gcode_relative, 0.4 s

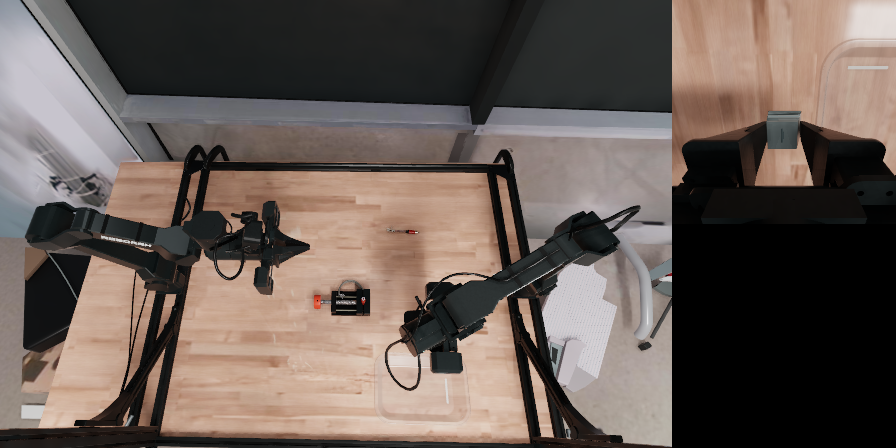R 250 139 108, 0 -1 -100, 0 100 -1, 29. Camera 461 326 1042, 2 -44 -90, -100 -3 -1

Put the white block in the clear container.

G91 G1 X-11.0 Y97.7 Z-4.6 A-0.1 B0.0 C0.1 S18.0
